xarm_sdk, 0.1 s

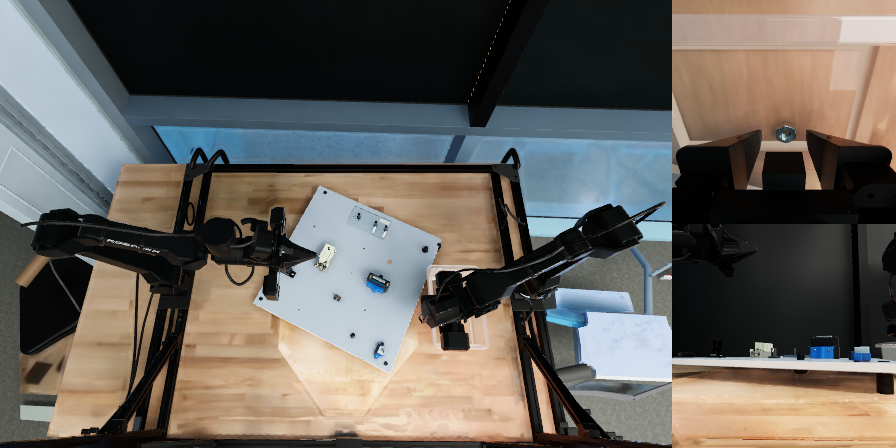R 219 77 18, 14 0 -99, 0 100 0, 42. Camera 473 305 1056, 2 -42 -91, -100 -2 -1
arm.set_servo_cartesian([218.9, 77.1, 17.8, -179.9, 7.9, -179.9])
arm.set_gripper_position(452)

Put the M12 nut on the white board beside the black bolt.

arm.set_servo_cartesian([218.9, 76.6, 16.7, -179.8, 7.9, -179.9])
arm.set_gripper_position(0)
